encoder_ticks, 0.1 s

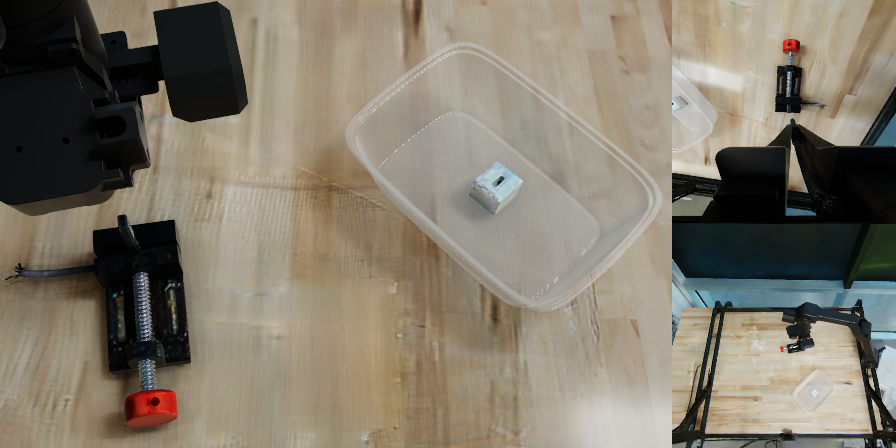R joints -15 119 116 -87 0 -28, 381 -103 155, 0 0 -100, 23 -97 0, 4. Camera 637 38 556, -47 1 -88, -1 100 1
1878,3401,3367,1057,2051,1727,4

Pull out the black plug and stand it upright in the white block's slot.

1878,3401,3367,1057,2051,1727,0
